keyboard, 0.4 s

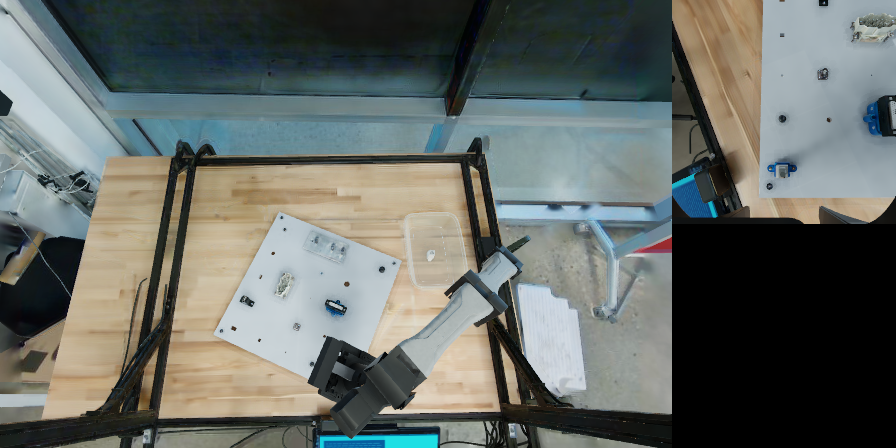R 39 915 24, -46 87 20, 40 0 92, 60. Camera 1063, 1 92 39, 100 -1 0

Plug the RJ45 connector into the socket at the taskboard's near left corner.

> x1
